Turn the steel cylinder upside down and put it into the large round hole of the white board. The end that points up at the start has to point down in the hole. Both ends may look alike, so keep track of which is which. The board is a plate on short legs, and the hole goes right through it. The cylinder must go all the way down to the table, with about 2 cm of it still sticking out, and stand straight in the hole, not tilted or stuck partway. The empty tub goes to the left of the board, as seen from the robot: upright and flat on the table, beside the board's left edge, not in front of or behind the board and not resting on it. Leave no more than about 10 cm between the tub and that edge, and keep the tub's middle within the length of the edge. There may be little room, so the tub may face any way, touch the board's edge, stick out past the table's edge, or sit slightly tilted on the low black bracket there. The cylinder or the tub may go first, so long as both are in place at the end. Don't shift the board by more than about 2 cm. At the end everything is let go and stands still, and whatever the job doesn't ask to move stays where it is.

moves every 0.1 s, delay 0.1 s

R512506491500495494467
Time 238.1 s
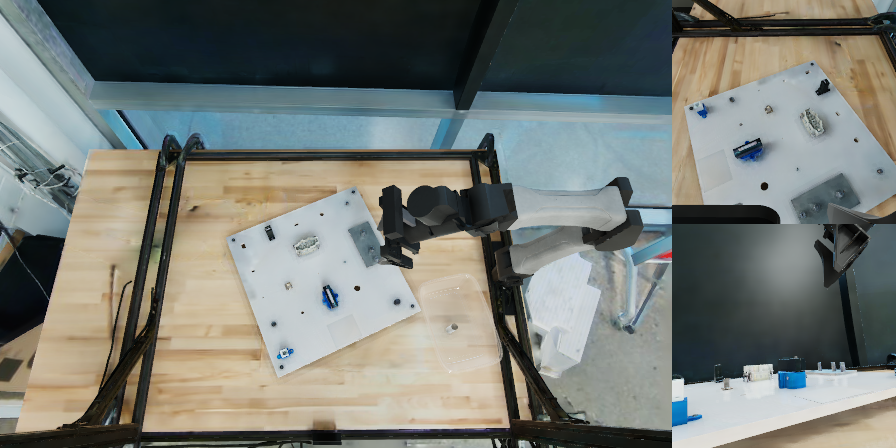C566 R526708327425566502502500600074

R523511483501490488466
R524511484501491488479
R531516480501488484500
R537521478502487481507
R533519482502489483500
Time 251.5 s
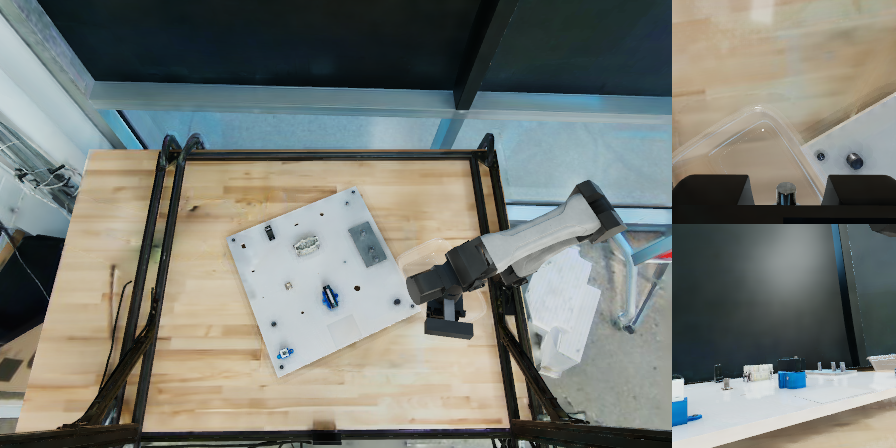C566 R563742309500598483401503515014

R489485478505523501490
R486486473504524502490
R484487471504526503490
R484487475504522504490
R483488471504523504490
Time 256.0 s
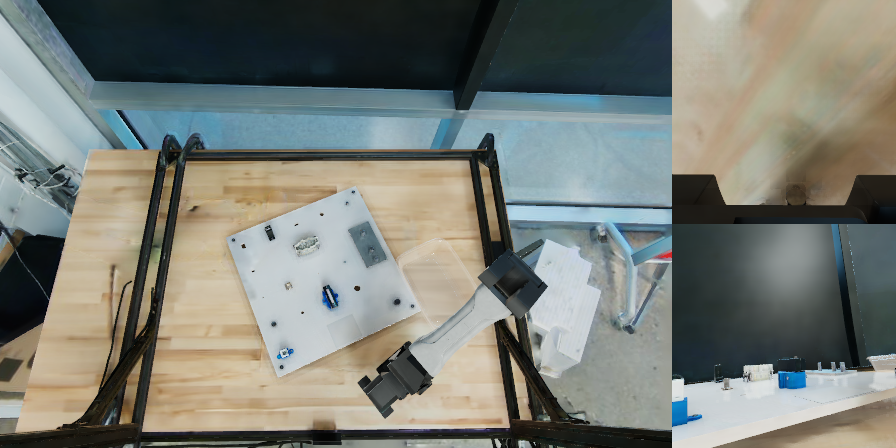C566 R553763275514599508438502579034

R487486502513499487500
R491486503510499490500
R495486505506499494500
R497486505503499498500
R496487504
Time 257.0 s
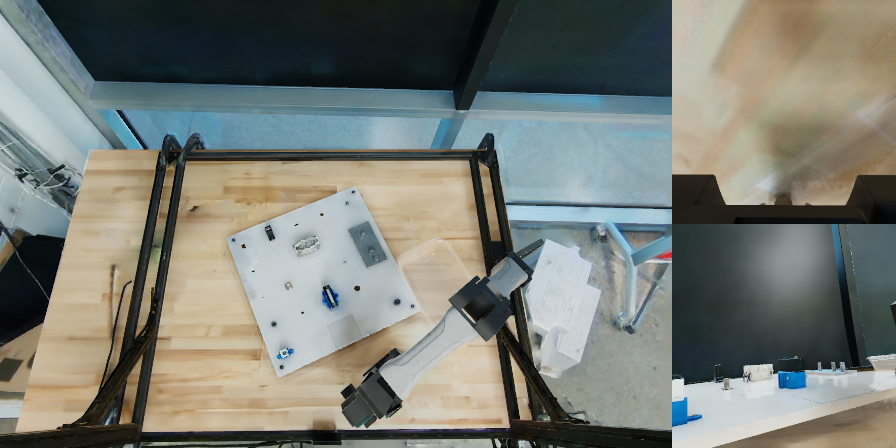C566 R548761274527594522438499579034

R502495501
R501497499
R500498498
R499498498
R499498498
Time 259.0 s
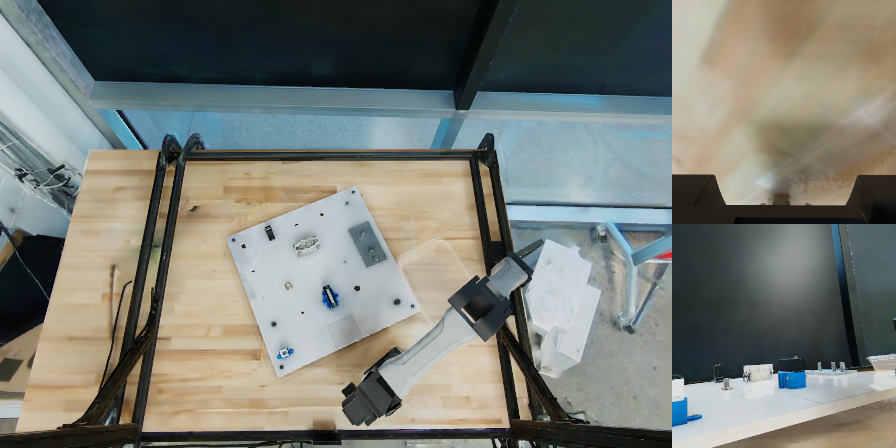C566 R549763275528593522438499578034

R503503501
R503503501
R503503501
R503503501
R503503501
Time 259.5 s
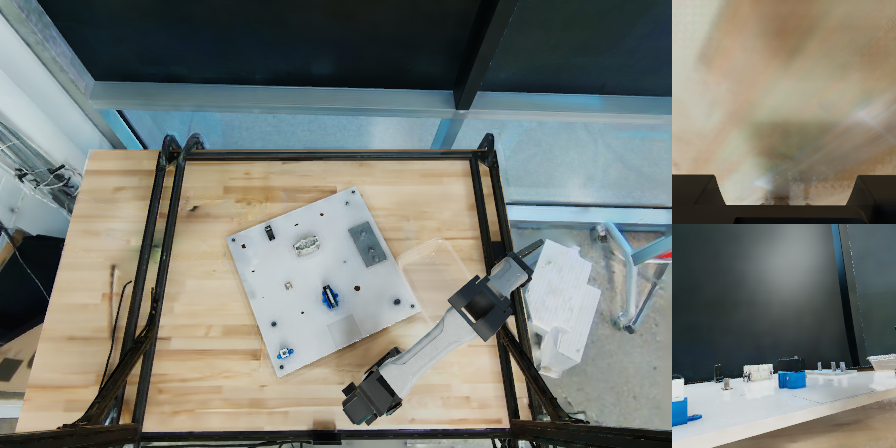C566 R549763275527594522438499578034

R503503501
R503502501
R503502501
R503502501
R503502501
R503502501
R503502501
R503502501501500498467
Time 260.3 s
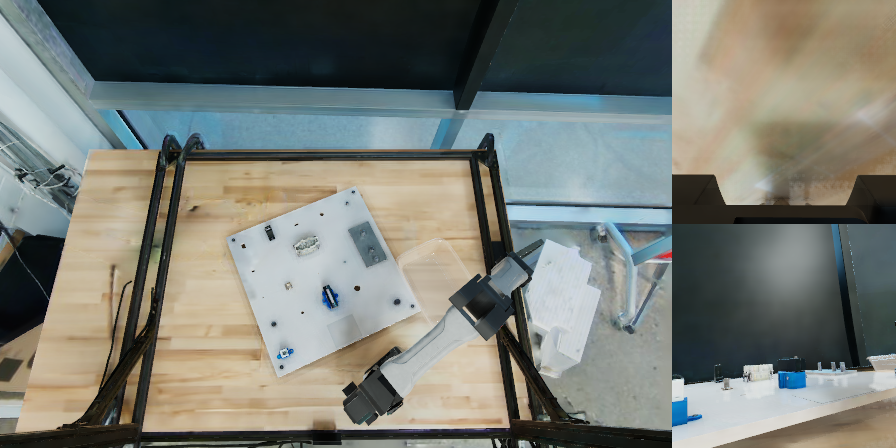C566 R549763275526594521438499578034

R502502501501500498467
R500502501501500499480
R499502501500500500487
R499502501500500500487
R499502500500500500487
R499502500
R499502500
R499502500
R499502500
R499502500
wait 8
R498489500497500503490
R498476501495500506490
R494458505491502511490
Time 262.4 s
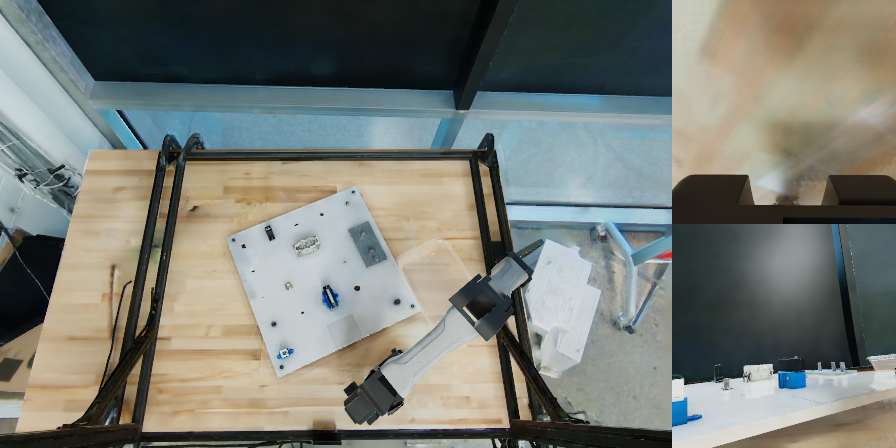C566 R550763275528594521438500579014

R488439508487504516490
R480421514483507522490
R483433511486505518490
R485434516487506518490
R484448522489507517490
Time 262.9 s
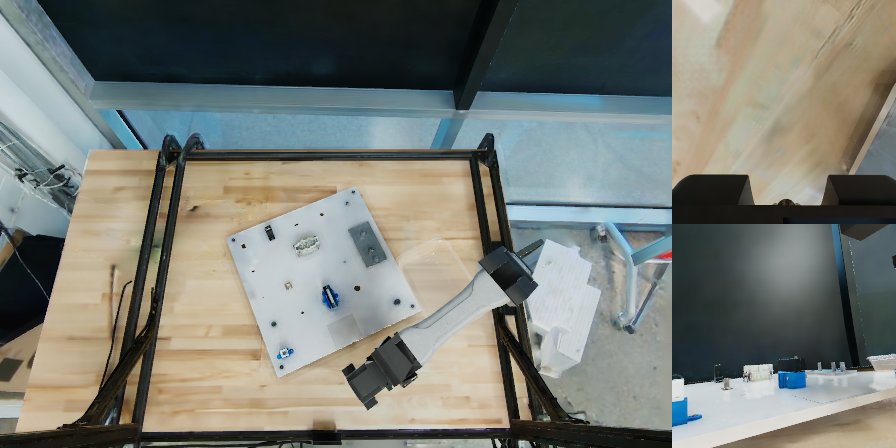C566 R545747279511599507444500583014

R480451530488509519490
R474456536487511521490
R471462537487511523490
R477471526490507519490
R477479524491506519490
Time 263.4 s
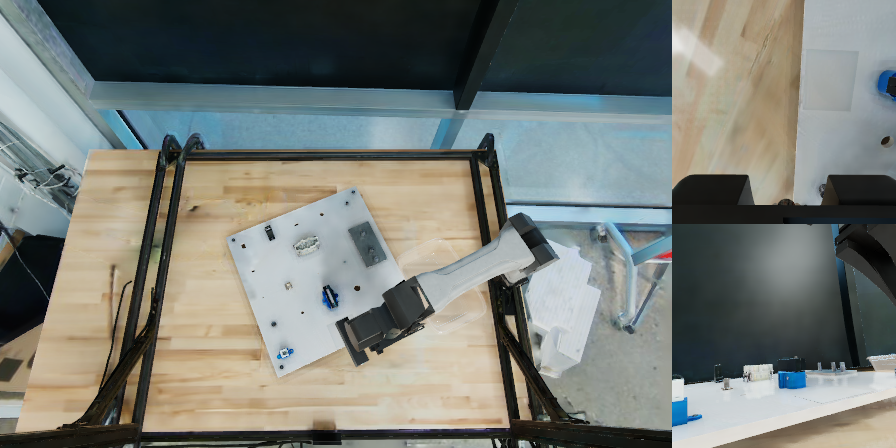C566 R537736292491600496457500590014

R473483525492507520490
R477483523492507519490
R472481527492509521490
R469480527492509523490
R472480523493507521490
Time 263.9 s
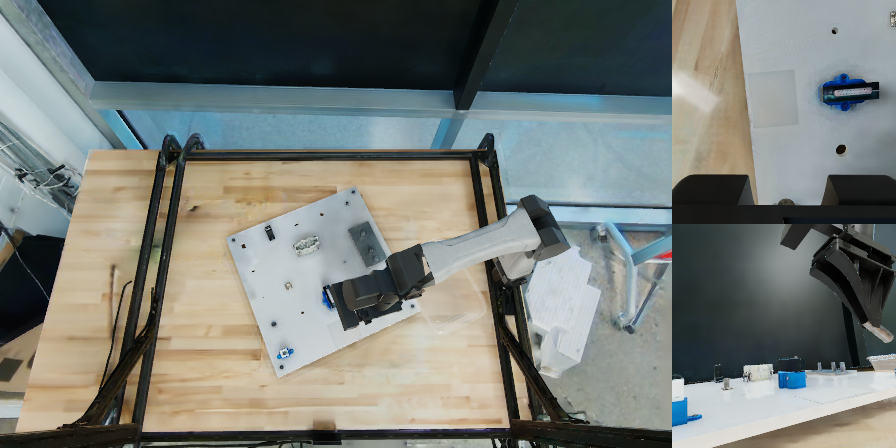C566 R529738303475596492469500595014

R469482525493508523490
R468483524493508524490
R473482520494507522490
R474483516495507523490
R474483510495506524490
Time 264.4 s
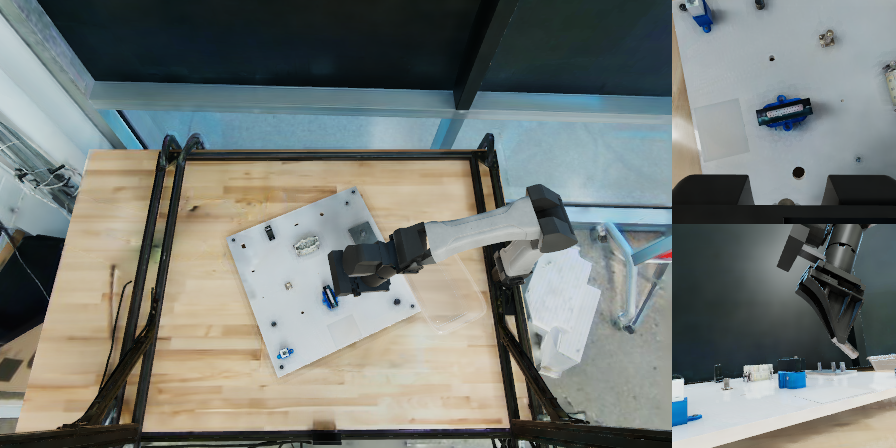C566 R521742314458590492482500598014

R477484508496506523490
R479480507496506521490
R481478504497505519490
R484477501497504517490
R487478501497504515490
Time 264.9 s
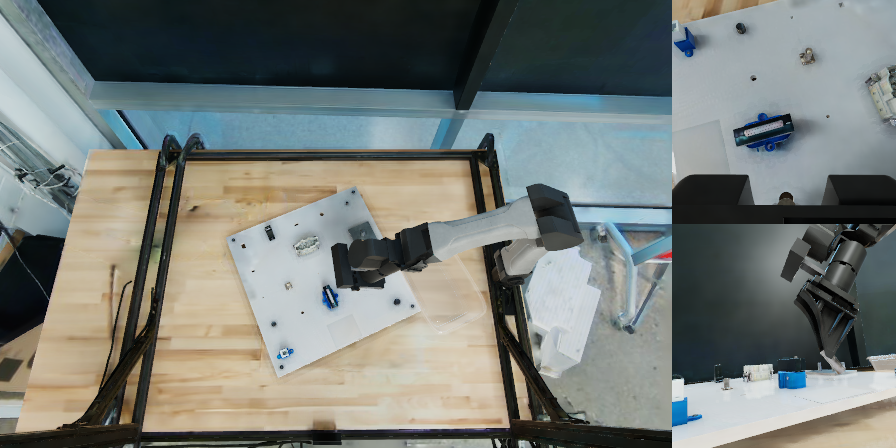C566 R517747316445583492486500599014

R489480501498504514490
R491481502498504513490
R492481502499503513490
R493480502499503511490
R495480502499503509490
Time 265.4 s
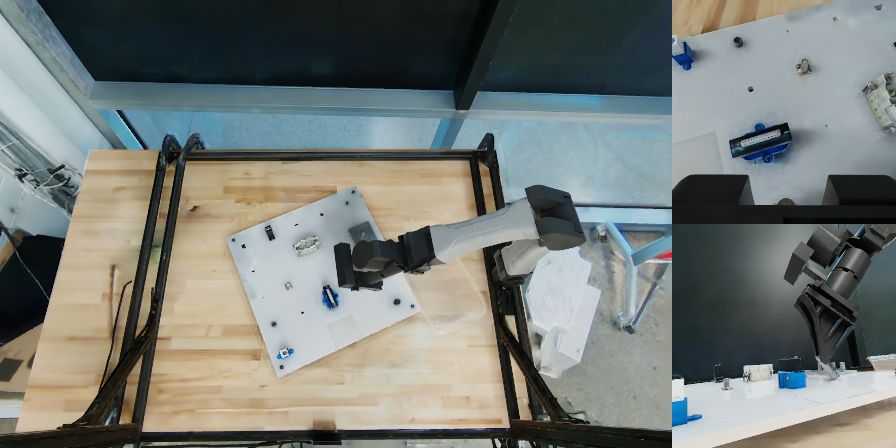C566 R514749316437577493489500599014

R497479502499502507490
R498479502499502506490
R498479502500502506490
R498479502500502506490
R498481502500502506490
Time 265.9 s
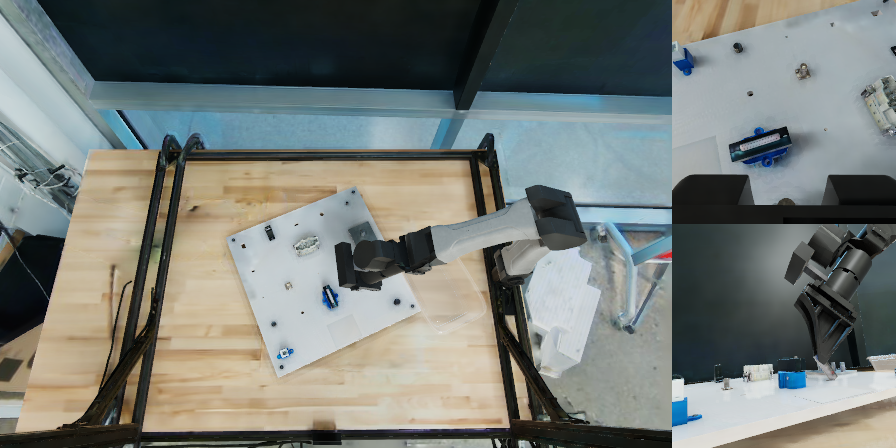C566 R514748316436576493489500599014

R499485501500501504490
R500493500
hold
hold
hold
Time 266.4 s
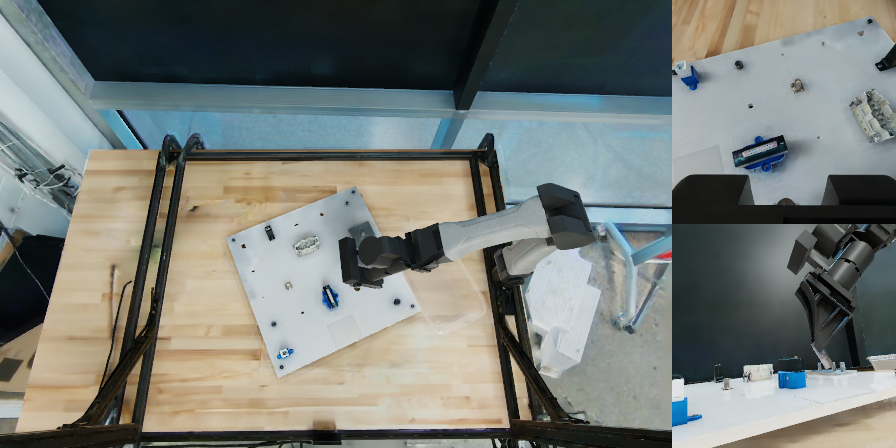C566 R513744317432573494491500600014

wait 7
R501506499
R501509498
R501513499
R501516499
R499514498
R497512498
R496510498
R496510498
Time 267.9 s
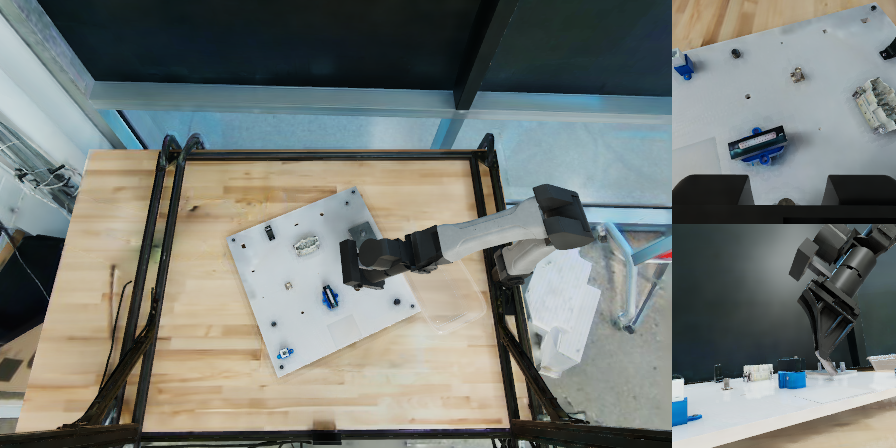C566 R514747317433574494491500600014

R497511498
R497511498
R497511498
R498510498
R499510498
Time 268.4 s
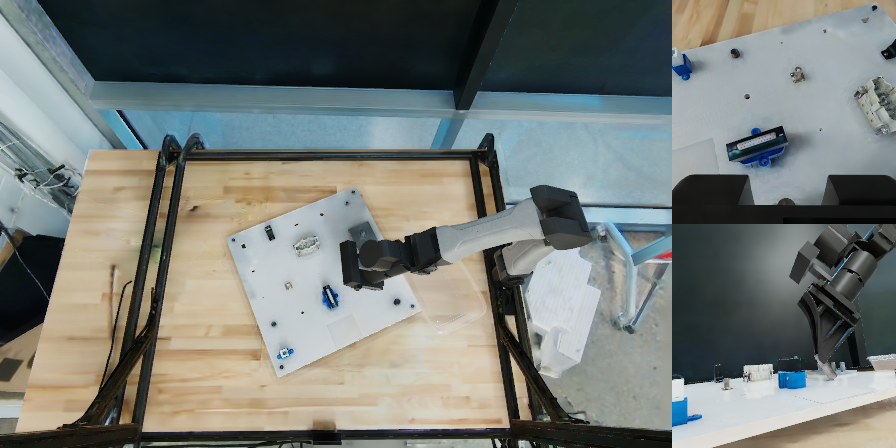C566 R514749317432573494491500600014

R500510499
R500509499
R500509499
R501509500
R502507501
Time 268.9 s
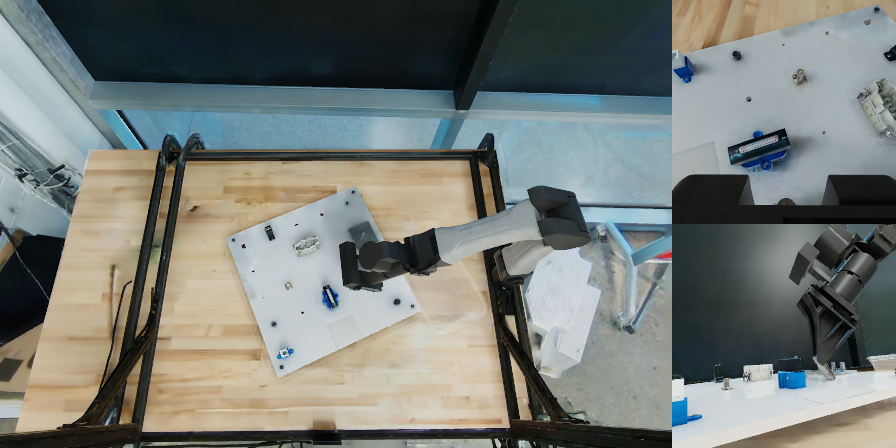C566 R513750316431572494491500600014

R503505501
R503505501
R503504501
R503504501
R503504501
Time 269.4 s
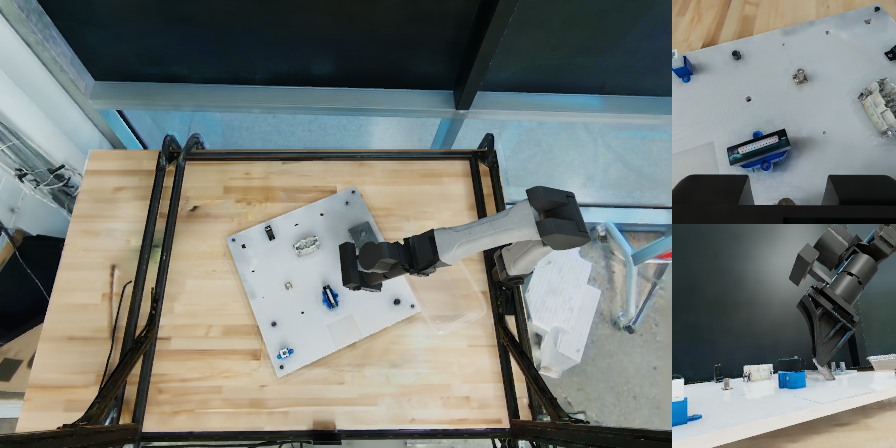C566 R513750316431572494491500600014

R503504501
R503504501
R503504501
R503504501
R503504501
R502503501500500502490
R501501500500500505490
R502501500499500508490
R502500500499500509490
R503500501499500509490
R504500501499500509490
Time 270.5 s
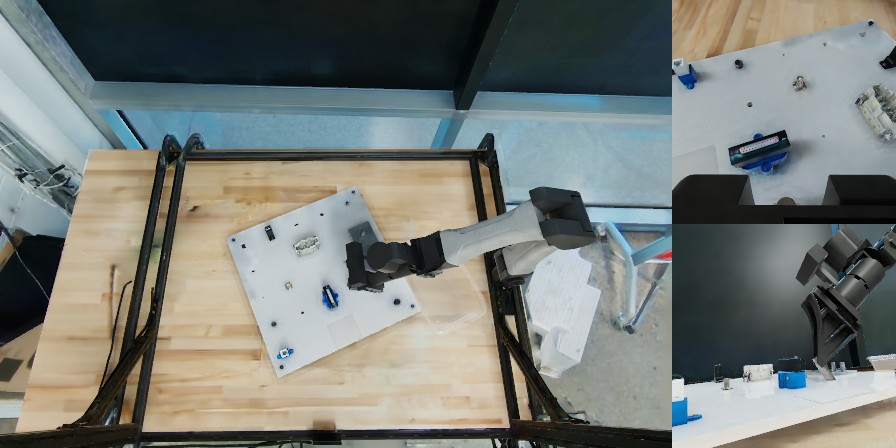C566 R513750316423564493491500600014

R504499501499500509490
R505500501499500509490
R505500501499500508490
R505500501499500508490
R506500501499500508490
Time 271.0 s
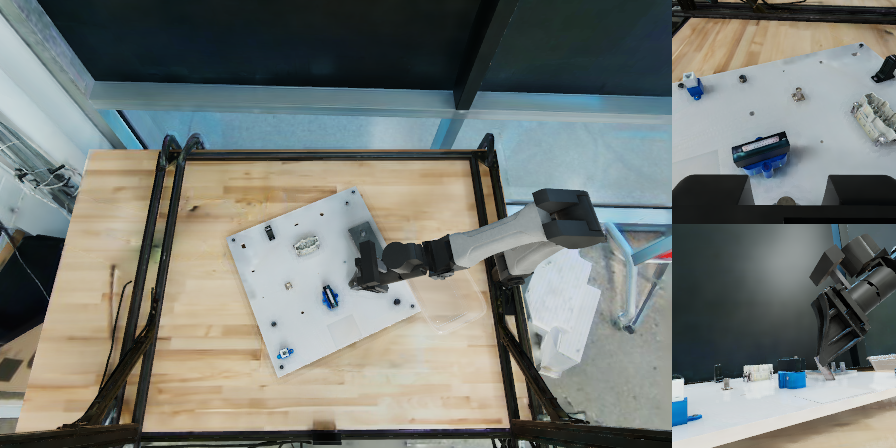C566 R513749316416553492491500600014

R506500501499500508490
R506500501499500509490
R506500501499500508490
R506501501499500508490
R506501501500500508490
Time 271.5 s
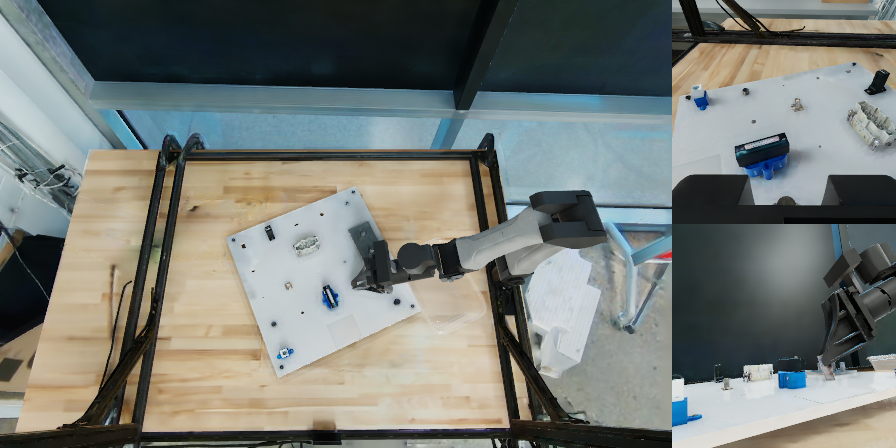C566 R515749317408539492491500600014

R505502501500500508490
R505503501500500508490
R504507500500500505490
R502508500
R500506500
